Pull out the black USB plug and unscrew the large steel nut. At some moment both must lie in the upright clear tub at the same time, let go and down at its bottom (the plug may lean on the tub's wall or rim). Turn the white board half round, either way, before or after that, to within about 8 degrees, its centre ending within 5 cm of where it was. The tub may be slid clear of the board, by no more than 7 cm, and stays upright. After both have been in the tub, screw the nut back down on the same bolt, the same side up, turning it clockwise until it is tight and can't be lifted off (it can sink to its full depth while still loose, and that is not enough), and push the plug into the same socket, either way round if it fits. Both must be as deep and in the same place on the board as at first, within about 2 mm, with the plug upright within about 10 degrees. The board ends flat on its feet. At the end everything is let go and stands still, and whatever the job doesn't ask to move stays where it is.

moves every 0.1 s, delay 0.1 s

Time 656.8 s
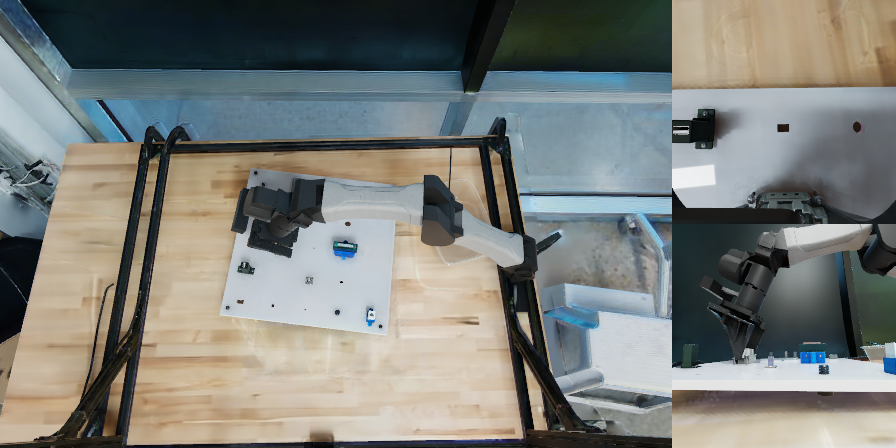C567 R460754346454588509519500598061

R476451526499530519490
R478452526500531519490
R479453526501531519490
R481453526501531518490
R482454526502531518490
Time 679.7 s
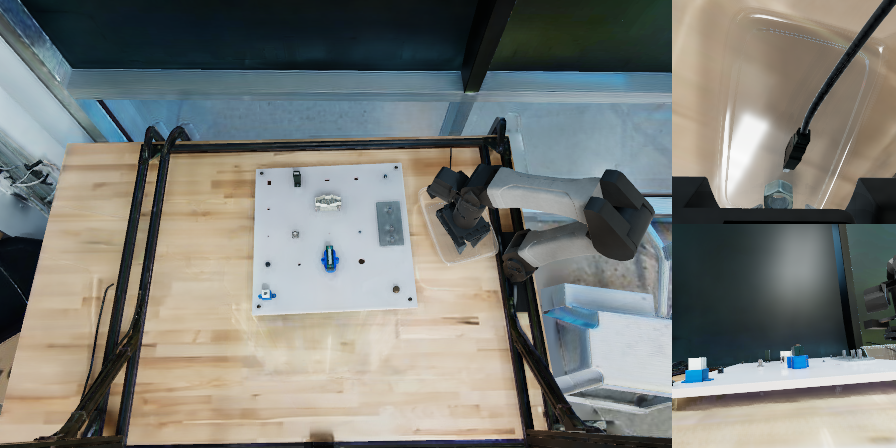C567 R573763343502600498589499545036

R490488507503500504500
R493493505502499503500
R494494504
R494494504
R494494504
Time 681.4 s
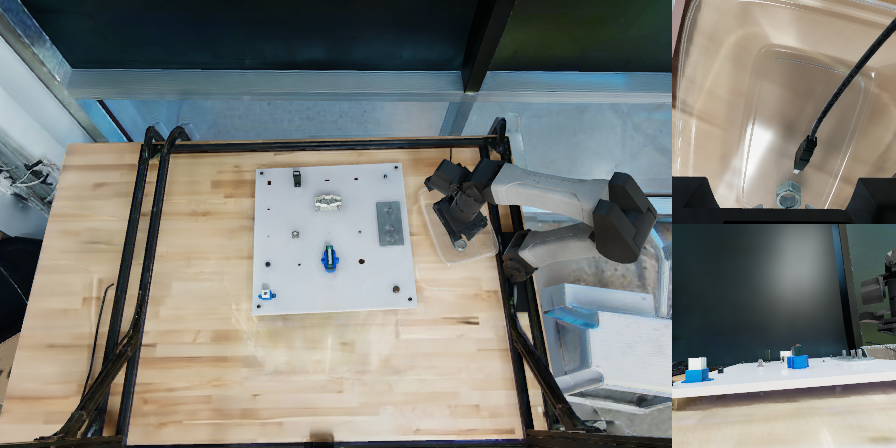C567 R569760346496600502589503545036

R508516494497501496500
R509518494497501496500
R510518493497501495500
R510515492497500496495
R510512492497500496495
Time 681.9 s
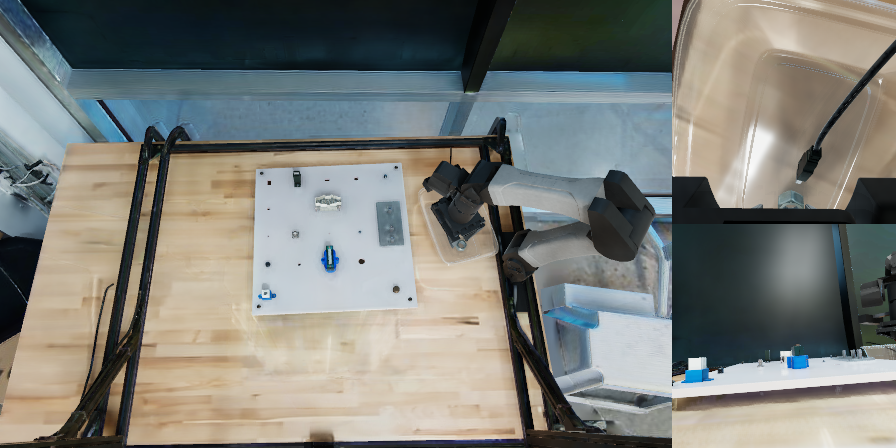C567 R569763347496600503589503545033

R510510493497501496500
R509510493497501496500
R509510493497501496500
R509510493497500496500
R509509493497501496500
R509509494498500496500
R509509494498500496500
R510509494497501496500
R509509493497501496500
R509509493497500496500
R509509493497500496500
R509509493497501496470
R509509493497501496470
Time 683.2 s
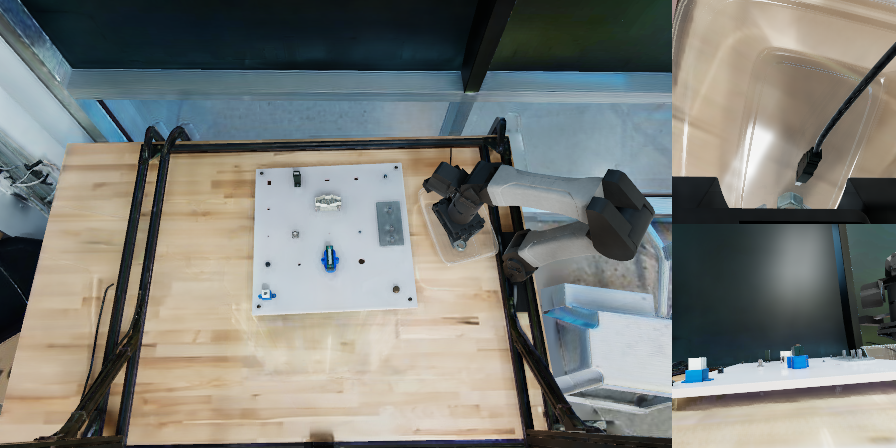C567 R570763347497600503589501546018

R506509492496501498482
R510509494498501496500
R510509494498501496500
R510509494498501496500
R510509494498501496500
R510509494498501496500
R510509494498501496500
R510509494498501496500
R510509494498501496500
R510509494498501496500
R510509493498500496500
R510509493498500496500
R510509494498501496500
R510509494498501496500
R511509494498501496500
R511509494498501496500
R510509494498501496500
R508501494498500496500
R507494495498501496500
R506490496498501496514
R502487499499501498506
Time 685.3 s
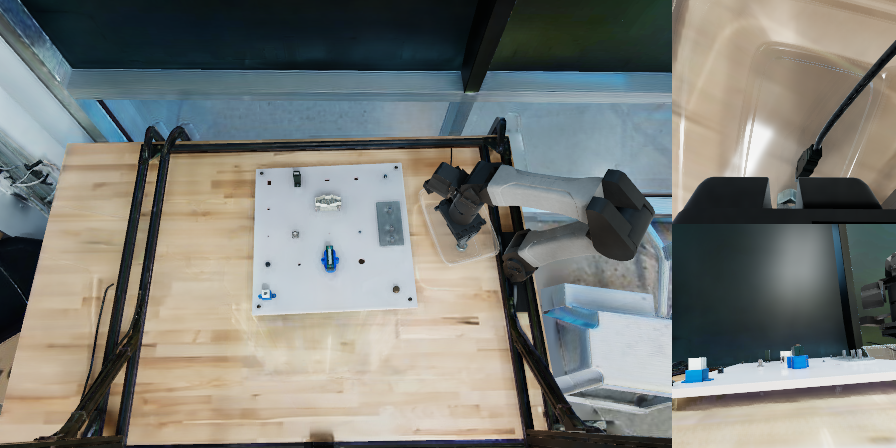C567 R572763344500600498589500545001

R496488504502501502523
R495491505503501503515
R496493504503501503540
R497494503502501502521
R498495503502501502512
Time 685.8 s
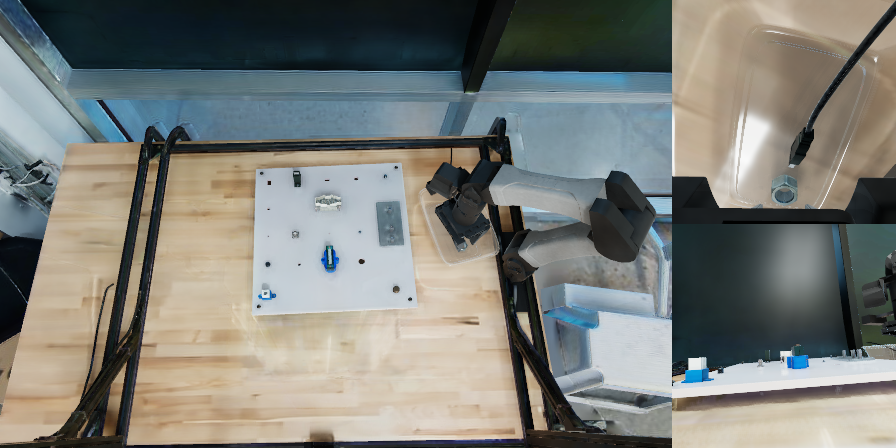C567 R572761344500600498589501545051

R498496503
R498496503
R498497502
R499497502
R499497502
R499497502
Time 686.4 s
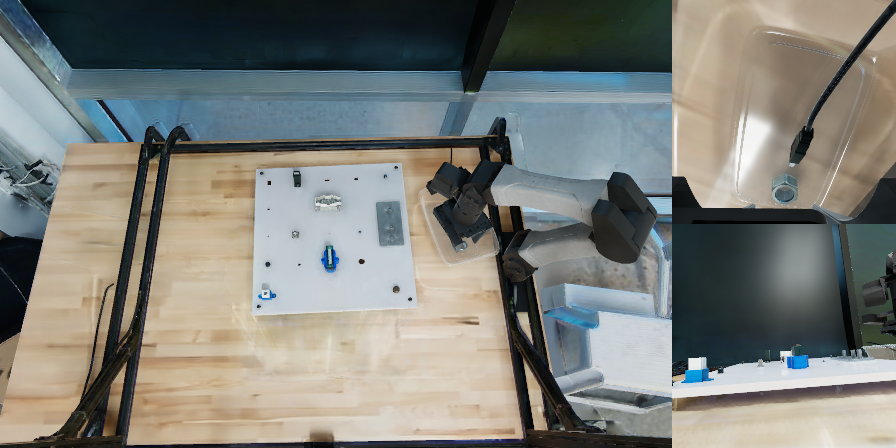C567 R572761344499600499589501545049

R499498502
R499498502
R498498502
R498499502
R498499502
R498499501
R498499501
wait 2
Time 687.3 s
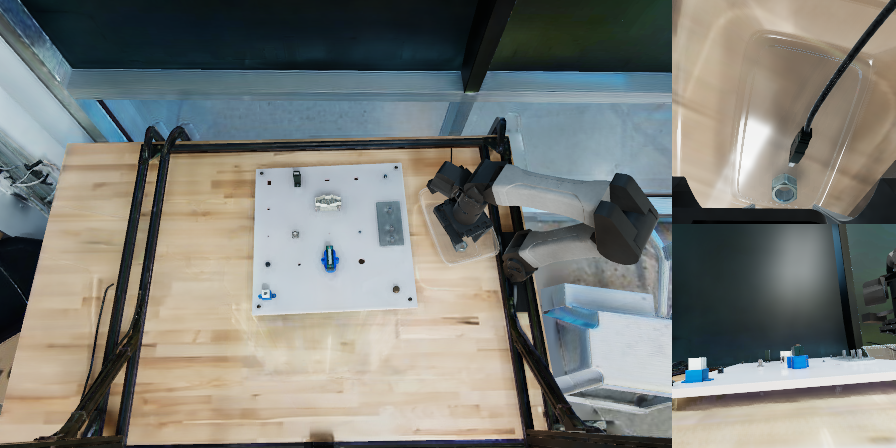C567 R571760344499600500589501545049

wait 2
R501503499
R501507499
R501507499
R502509498
R504512497
R505513496
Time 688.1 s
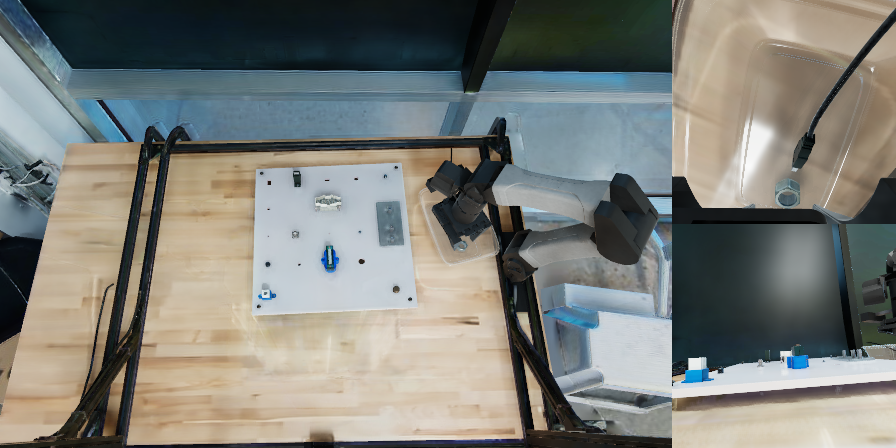C567 R570761346496600502589503545049

R508515494498499497500
R509517493497499496500
R509516493497500496500
R509513493497500496500
R510510493498499496500
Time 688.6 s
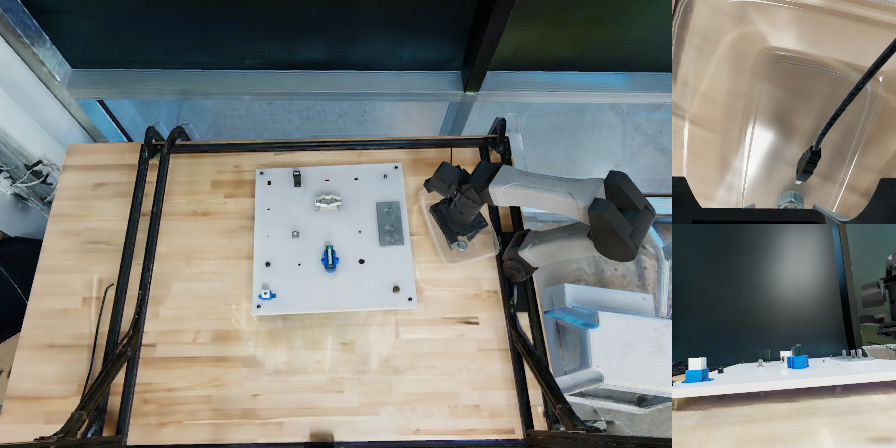C567 R569763346496600502589503545049

R509510493498499497500
R509510493498500497500
R509509493497500497500
R507507495498500497500
R504504497
R502502498
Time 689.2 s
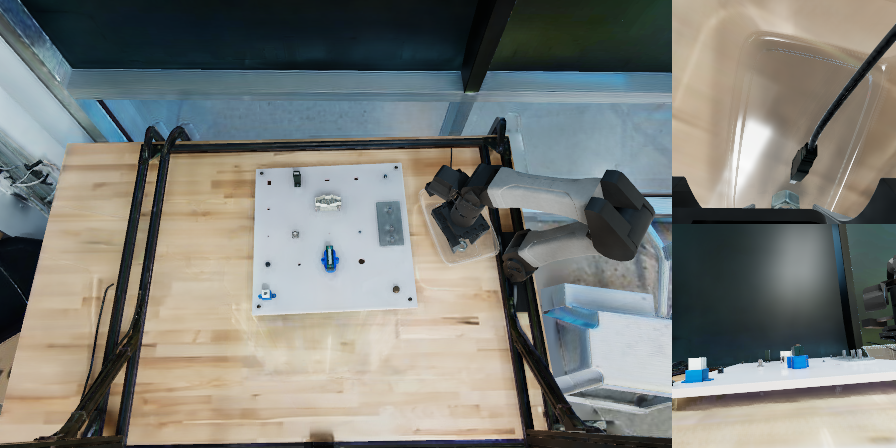C567 R571765345499600500589501545049

hold
hold
hold
R500500500500500500460
R500500500500500500460
R500500500500500500466
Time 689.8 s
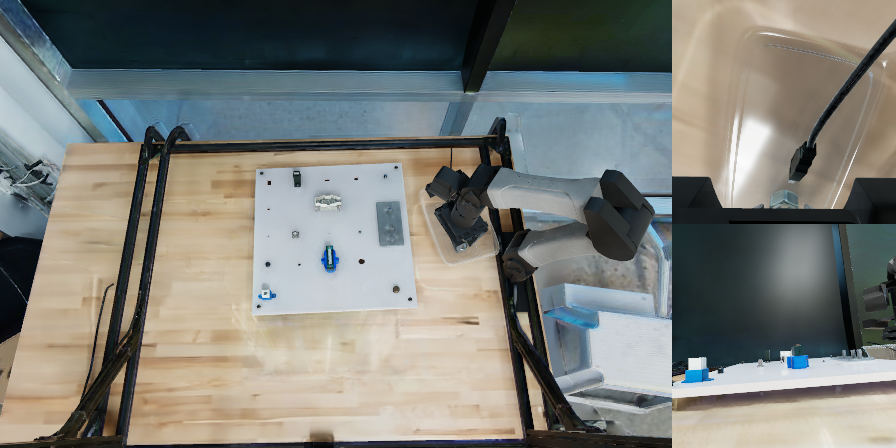C567 R572765344499600500589501545021

R500500500500500500480
R500500500500500500480
R500500500500500500480
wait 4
R500481500
R500463500
R493449503502498503490
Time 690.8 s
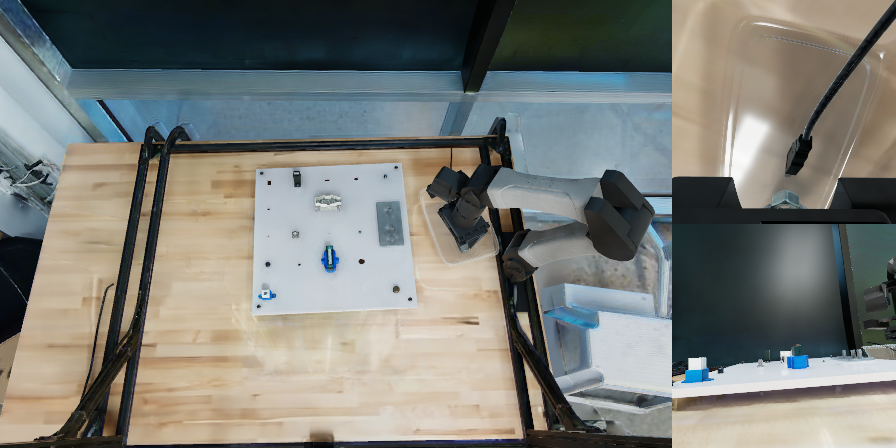C567 R576762341506600495589497545021

R481445510505497508490
R476457505505491507490
R475470497503486505490
R472482490502481504490
R471489488501479503490
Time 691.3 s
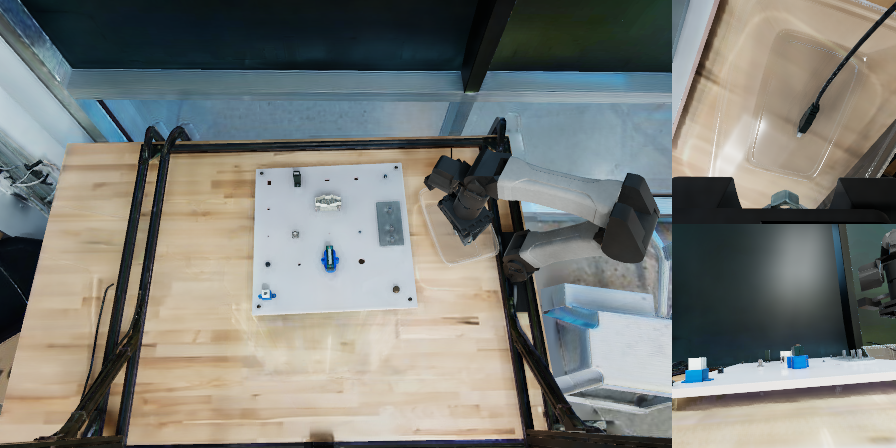C567 R569748341501600499583500556020

R471491486501477502490
R469492486501477503490
R467492487501476504490
R467492487501475504490
R467492486501474504490
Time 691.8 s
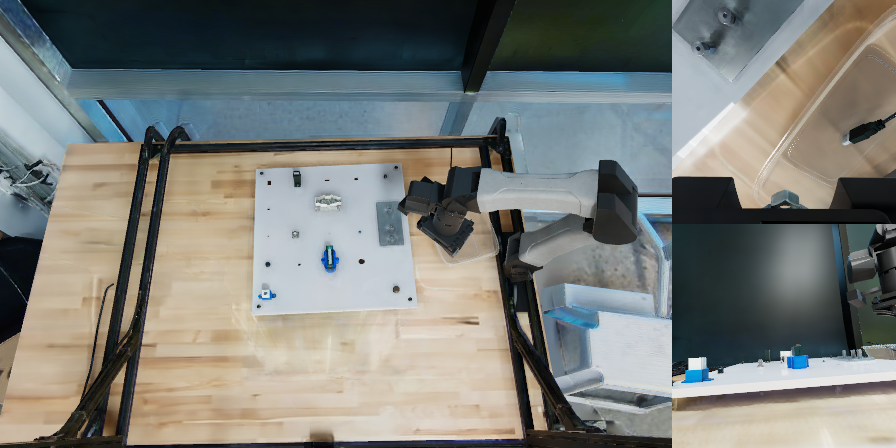C567 R560748334503600499562499578020

R466492486500474504490
R466492486500473504490
R466492485500473504490
R467493484500472504490
R467493484500473504490
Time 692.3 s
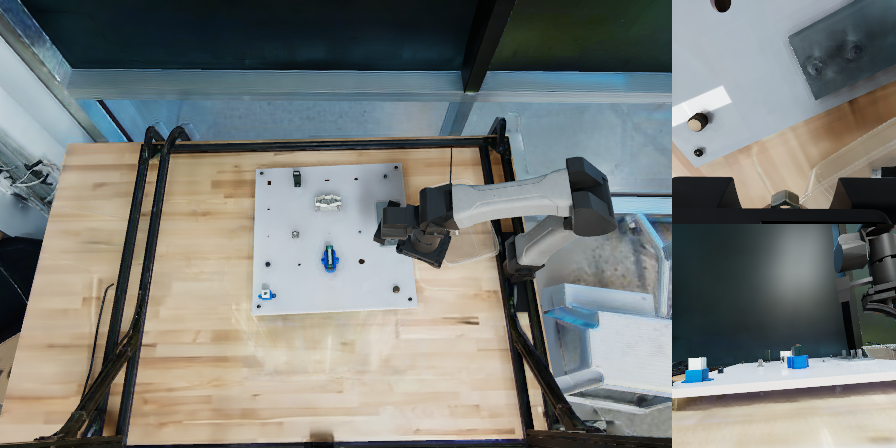C567 R549748328503600500534499594020

R467493484499473504490
R466493484499472504490
R466493483499472504490
R466493482499471503490
R467494482499472503490
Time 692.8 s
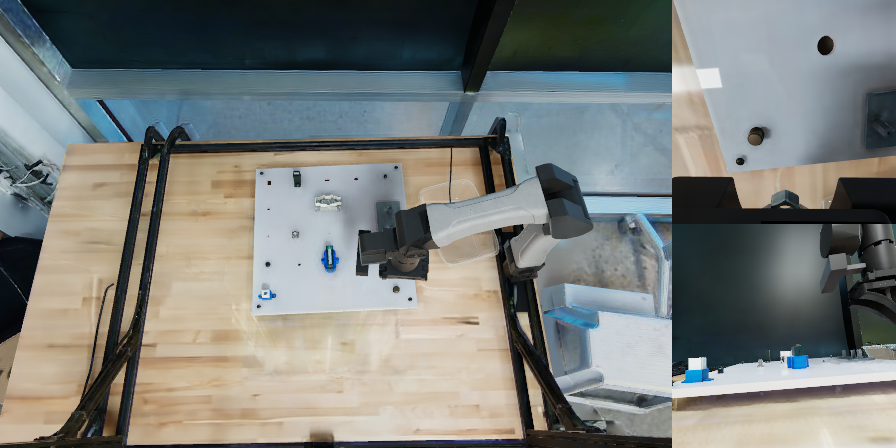C567 R538748321503600500502500600020

R469494483499473503490
R478494488499479502490
R483499491499484502490
R486504493499487502490
R488504494499490502490
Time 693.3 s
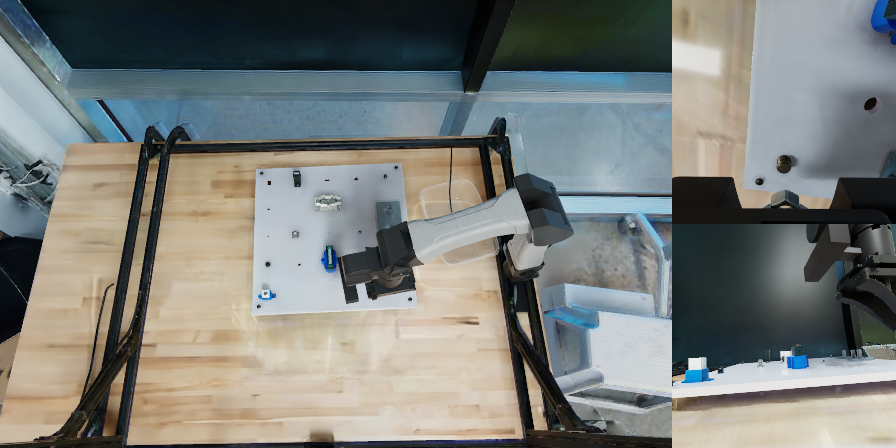C567 R532749317502600500479500598020

R489505494499492502490
R492505496499494502490
R494506496499495501490
R497508497499496500490
R500510497500497499490
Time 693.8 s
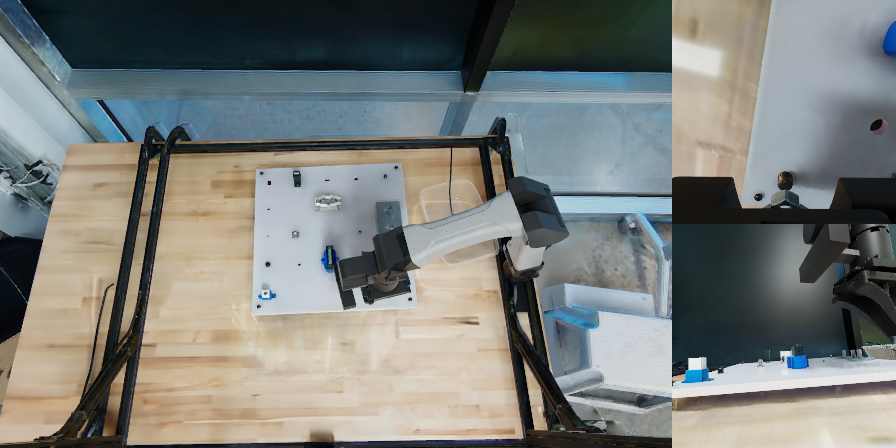C567 R528752317499600500476500597020

R501511497500497499490
R502508497500497498490
R501505497500497499490
R501503498500497499490
R501502498500497499490
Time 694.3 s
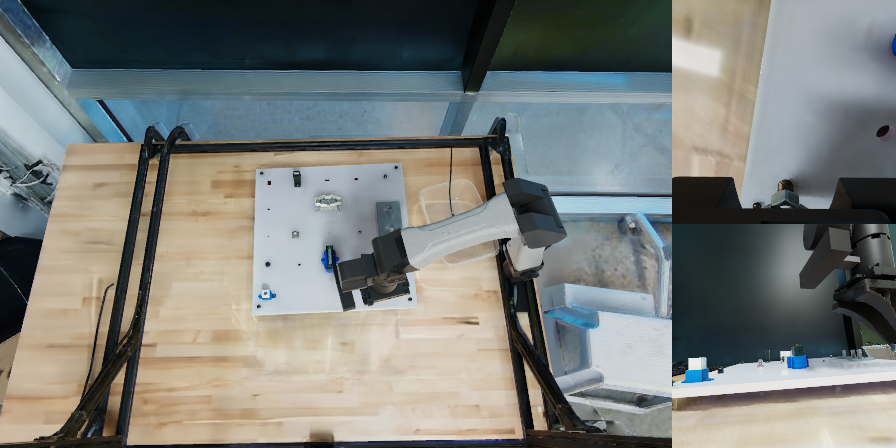C567 R529754317500600500475500597020

R501502498500497499490
R500502497500497499490
R500502498
hold
hold
hold
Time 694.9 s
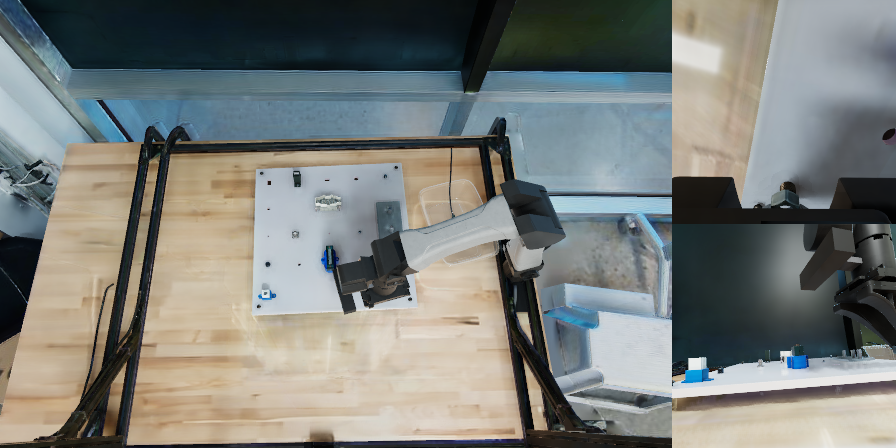C567 R529755316501600500473500596020

hold
R501499500
R502499502
R503500502
R503502503
R503503503
R502503502
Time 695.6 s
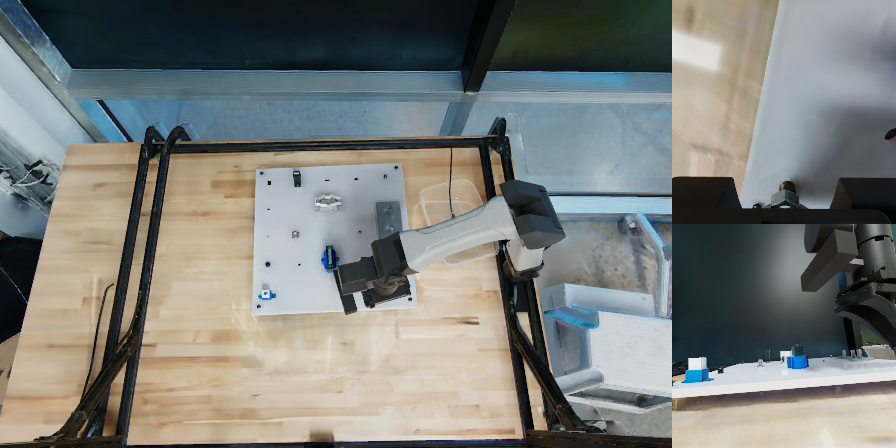C567 R529756317501600500472500596020

R501504502
R501504502
R501506502
R501508501
R501507501
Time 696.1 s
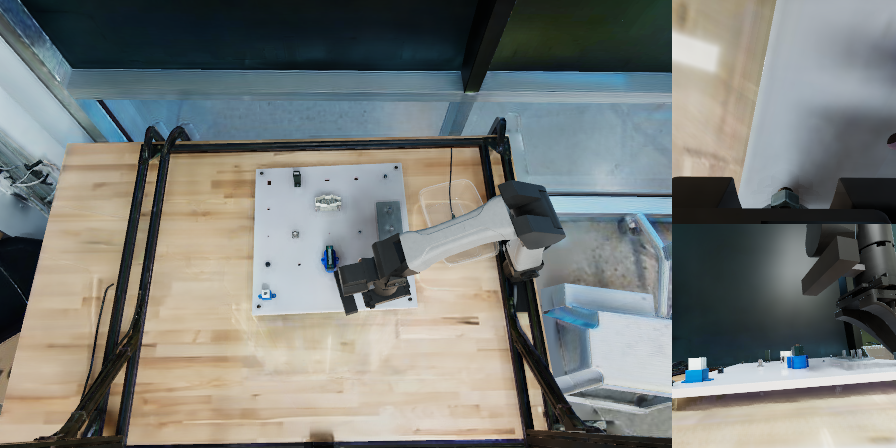C567 R529758317500600501472499596020

R501505501
R501503501
R501502501
R501502501
hold
hold
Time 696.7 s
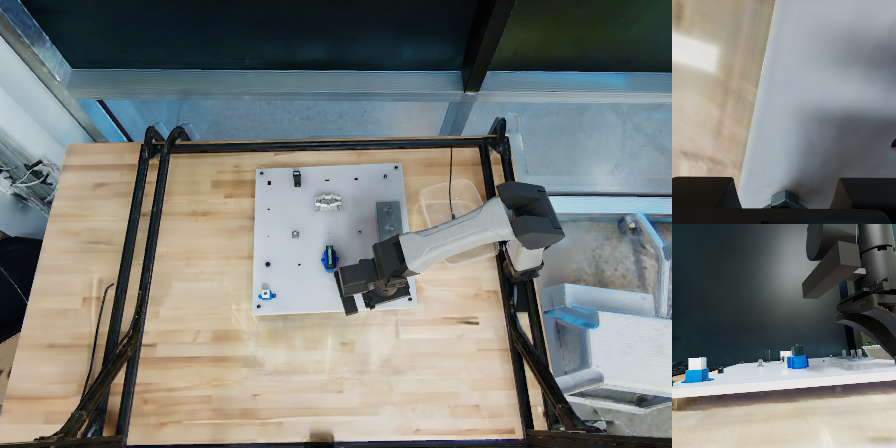C567 R529759317500600501472499596020

hold
R501501499499521500490
R501501499498540500490
R501500499498557500490
R501500499499565500490
R502500499499569500490
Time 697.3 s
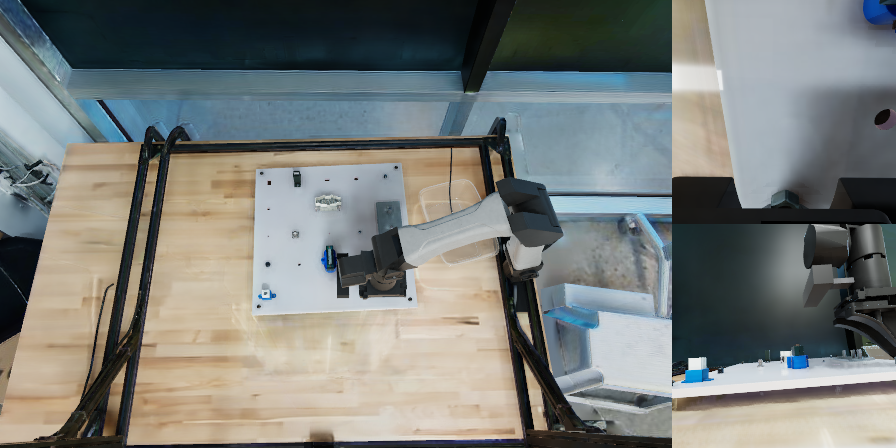C567 R529759317500600498515502599020

R502500500500570499490
R502500500500563499490
R502500501501556498490
R502500501501545498490
R502500502501538498490
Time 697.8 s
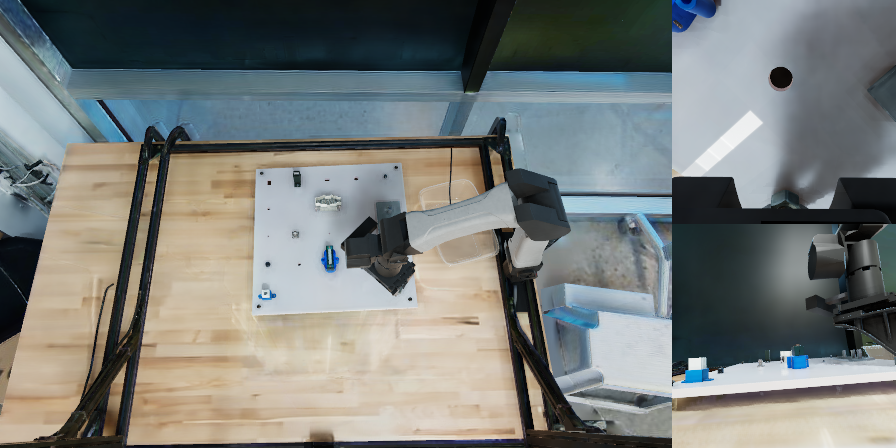C567 R529759316499600498576502565020

R503500502501526499490
R503500503501517499490
R504500503501512499490
R504500503501511498490
R504500503501510498490
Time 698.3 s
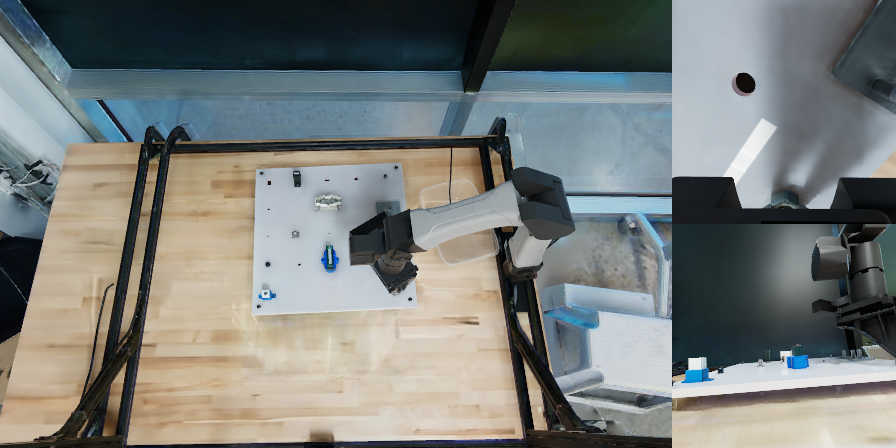C567 R529759316498600498584503554020

R503500503501510498490
R502500503501509499490
R502500503501507499490
R502499503501505499490
R502499503
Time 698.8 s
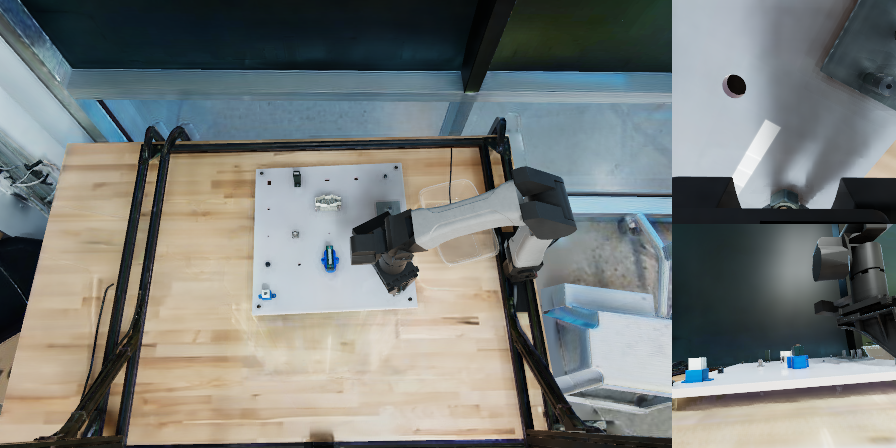C567 R529759315498600498588502547021

R502499503
R502500503
R502500503
R502500503
R502500503
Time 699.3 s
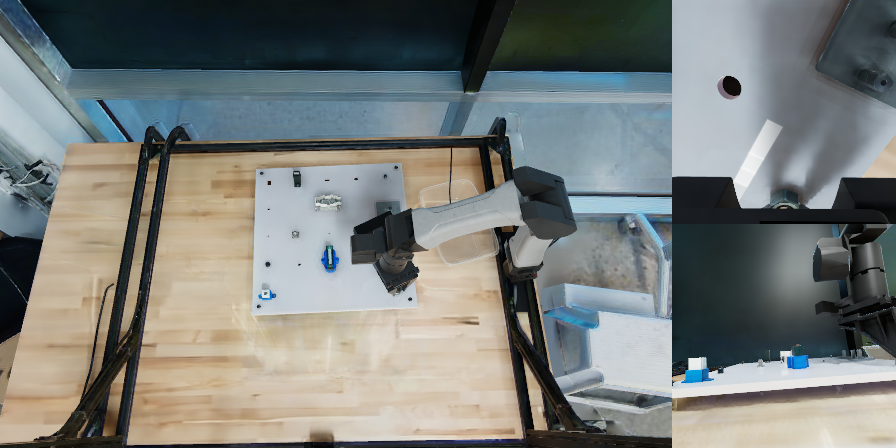C567 R529759316499600498589502545021

R501500502
R501500502
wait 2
R500499501501499500514
R500498501501500500508
R500498501501500500518
R495498499500497503505
R495498499500495503506
R492497496499494504500
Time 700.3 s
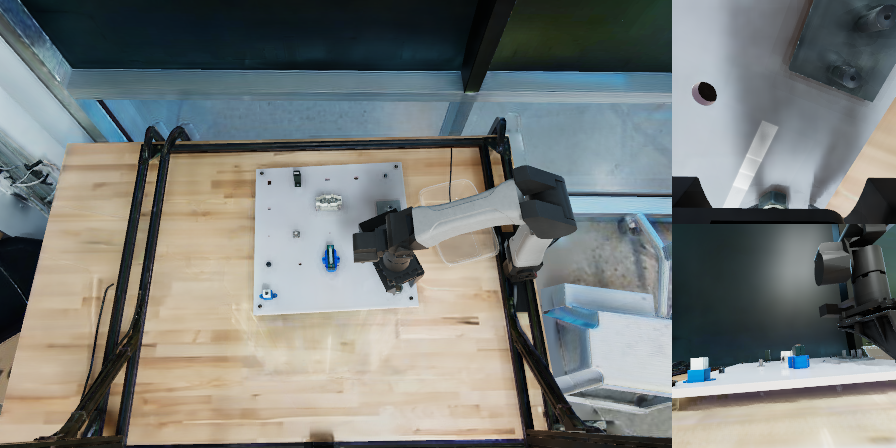C567 R532759317503600500592497540041

R492497496499494504500
R492497496499494504500
R494487496499495504500
R495477495499496503500
R497464499499499503500
R500454503498501504500
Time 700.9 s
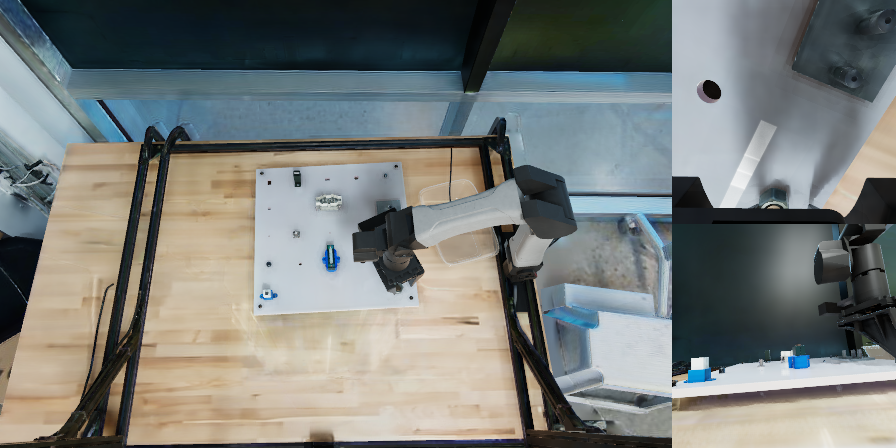C567 R533756317504600500591496542041

R507462513498503505500
R508474521498504507500
R511485521498503505500
R520494521498501501500
R526499523497501499500
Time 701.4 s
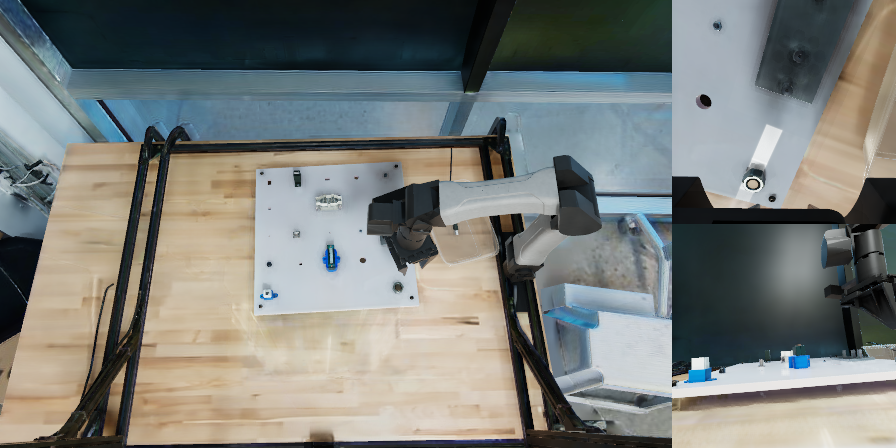C567 R538746326500600501593500537041

R527500524
R527499525498500501494
R527498524498500501494
R526499524
R526499525498499500500
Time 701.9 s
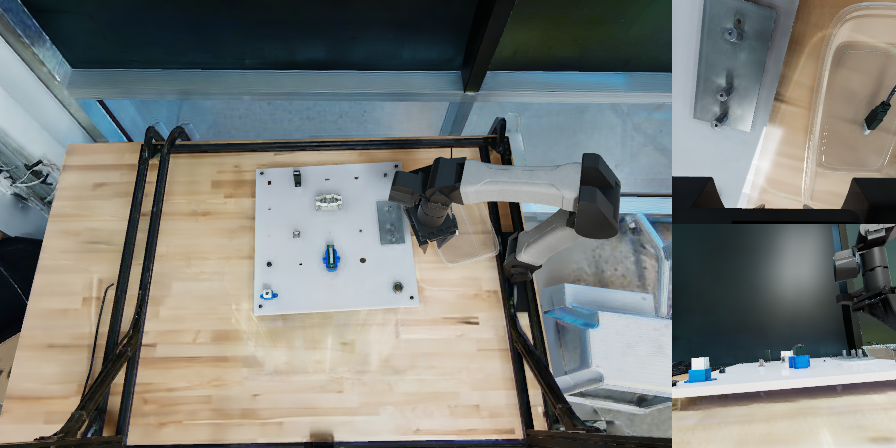C567 R550745339501600501595499530034

R527500525498499500500
R526500524
R526501525498498501500
R526503525497498501500
R523503521497498501500
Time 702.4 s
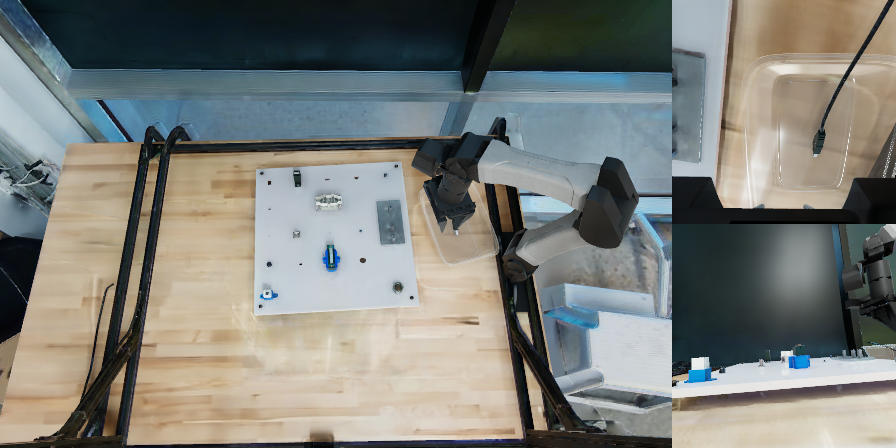C567 R562746352502600501597498525034

R518509515498497501500
R512512511498497502500
R508514509498498502500
R504514505
R500514501
